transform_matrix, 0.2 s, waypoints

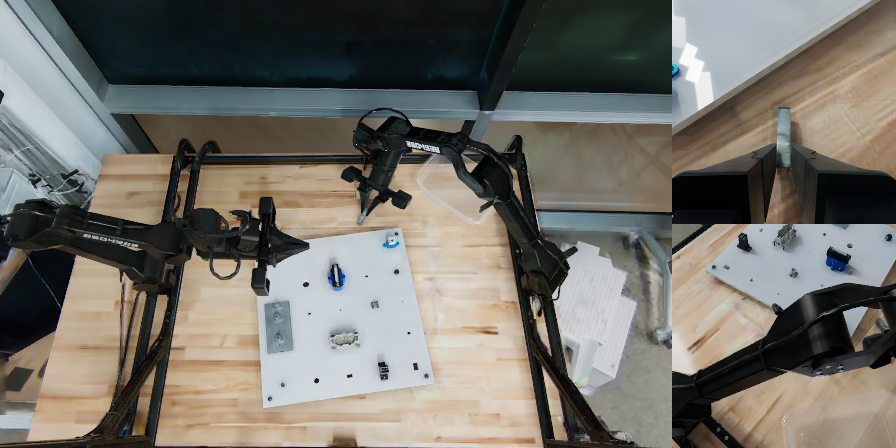R 408 -198 21, 33 57 -76, 86 -50 0, 10. Camera 465 308 1047, 2 -41 -91, -100 -1 -2
matrix: 0.383 0.865 0.325 0.408 0.653 -0.502 0.567 -0.198 0.653 -0.005 -0.757 0.021; gripper: 0.010

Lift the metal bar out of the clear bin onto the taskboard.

matrix: 0.381 0.866 0.325 0.408 0.654 -0.500 0.567 -0.198 0.653 -0.003 -0.757 0.021; gripper: 0.034
